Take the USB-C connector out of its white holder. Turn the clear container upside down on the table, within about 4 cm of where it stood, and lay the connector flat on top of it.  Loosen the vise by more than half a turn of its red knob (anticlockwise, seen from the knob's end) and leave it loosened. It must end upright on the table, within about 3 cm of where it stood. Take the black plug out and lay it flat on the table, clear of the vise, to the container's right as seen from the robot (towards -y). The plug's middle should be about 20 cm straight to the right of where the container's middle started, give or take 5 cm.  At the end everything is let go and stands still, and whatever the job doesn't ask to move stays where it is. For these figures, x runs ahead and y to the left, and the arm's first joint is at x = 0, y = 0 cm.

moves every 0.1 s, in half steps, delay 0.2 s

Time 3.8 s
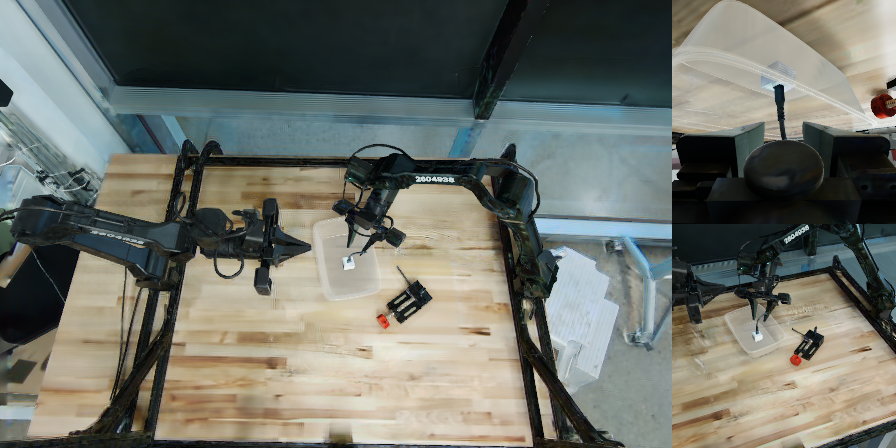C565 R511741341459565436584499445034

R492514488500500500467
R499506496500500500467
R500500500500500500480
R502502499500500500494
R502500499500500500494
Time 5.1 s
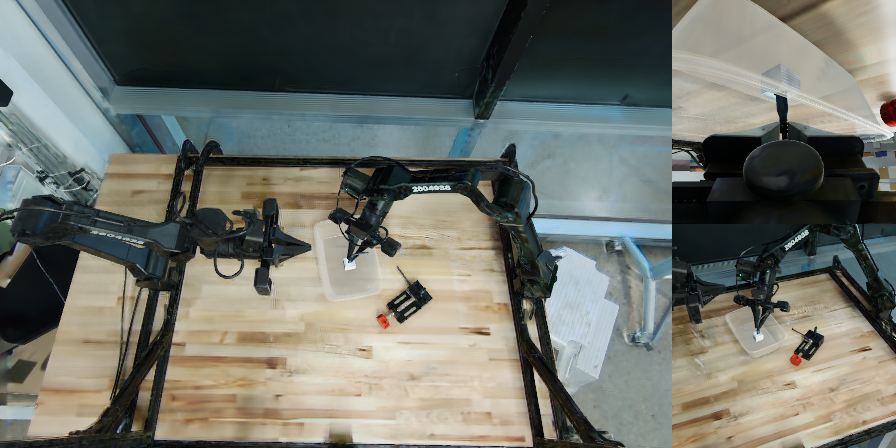C565 R509743338458565436583499445008

R503458497495508493494
R510464499490522483494
R517466500484534474494
R532470499476546464494
R543474502472554457494
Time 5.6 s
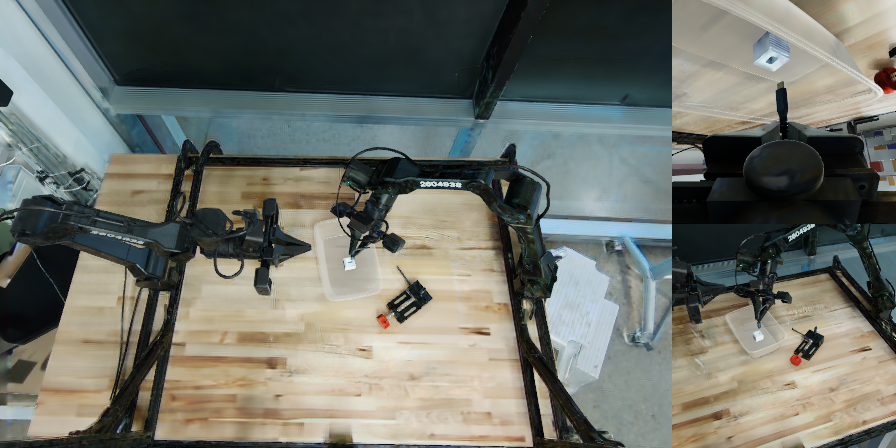C565 R511733337457566438574486434008

R555480506470564451494
R563486505469568448494
R570494507465570444494
R571500509465570444494
R574506510465572444494
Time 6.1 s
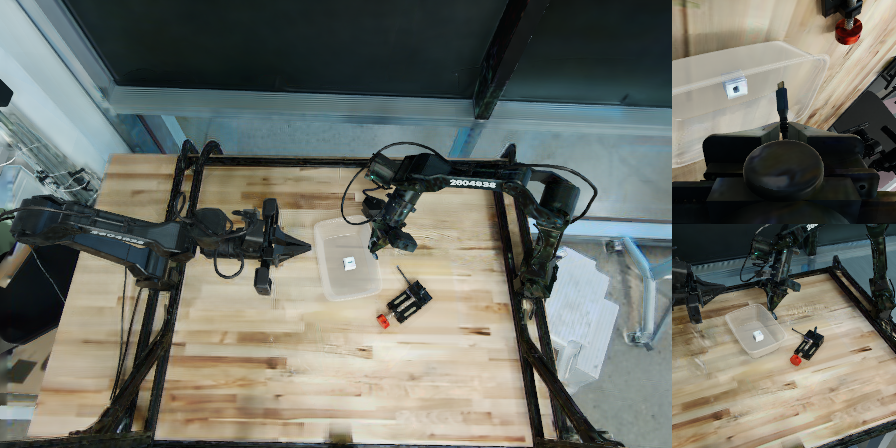C565 R525728339455571445516446417008

R575510507467570444494
R575518507467570444494
R575522507468570446494
R575530507466572446494
R574530510466572446494
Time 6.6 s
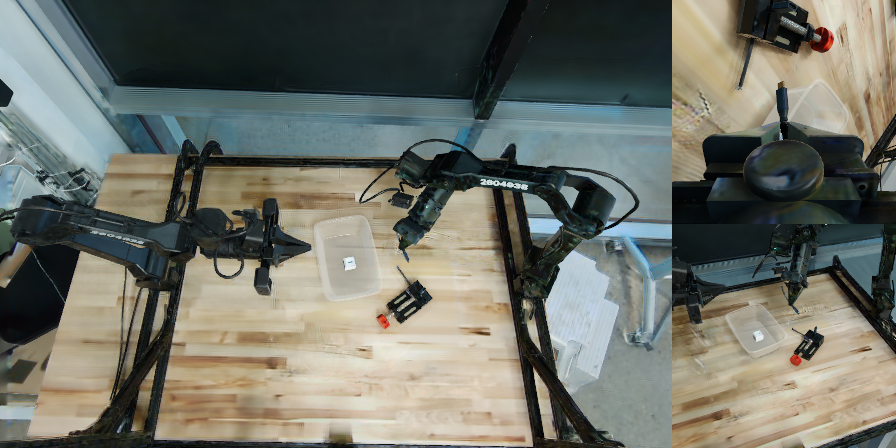C565 R543730340461578451442438447008

R572538506465570444494
R568542507467570444494
R560544506469566449494
R551546505473560454494
R537546504476550462494
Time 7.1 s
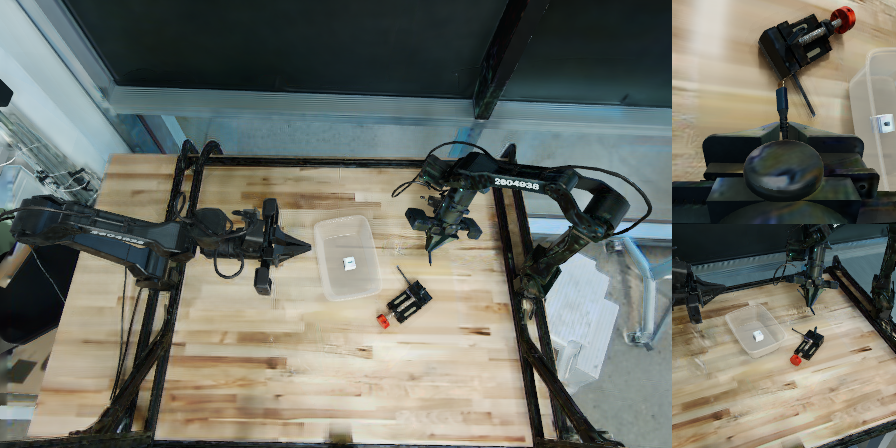C565 R560739342470582451405471510008

R527542503480542467494
R513538502486530478494
R507534502492520484494
R503534501497510492494
R500536500
